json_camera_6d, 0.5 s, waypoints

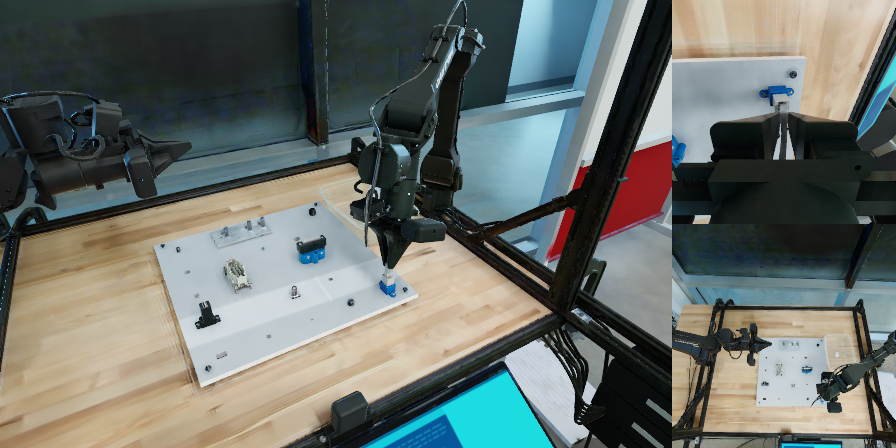R 92 63 735, -9 97 24, 51 25 -82, 8. Camera 536, 0 -85 -53
{"arm": {"position": [0.092, 0.063, 0.735], "rotation": [0.854, -0.052, 0.518, 0.513, 0.248, -0.822], "gripper": 0.008}}

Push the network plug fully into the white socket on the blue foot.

{"arm": {"position": [0.094, 0.064, 0.742], "rotation": [0.862, -0.086, 0.499, 0.501, 0.282, -0.818], "gripper": 0.000}}
